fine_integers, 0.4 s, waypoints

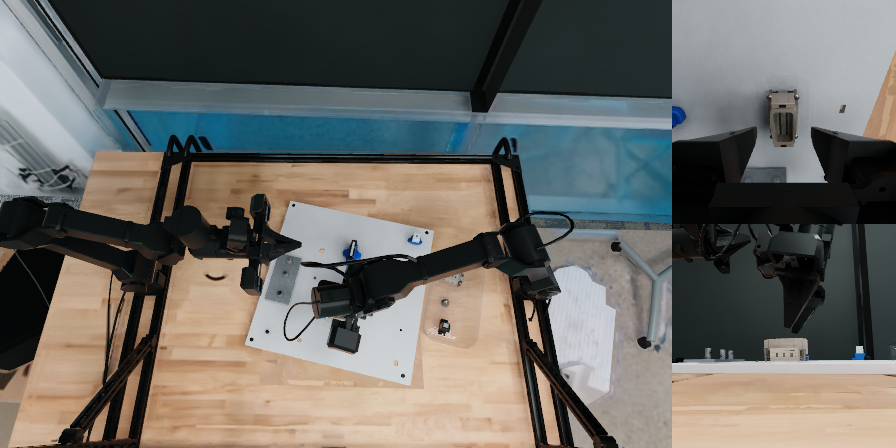R 447 86 88, 26 -6 -96, 22 97 0, 53. Camera 456 307 1022, 1 -42 -91, -100 -2 0
44680,8552,8753,3235,28589,-415,5285

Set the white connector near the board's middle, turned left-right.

45749,8377,5050,3259,28522,-401,5430
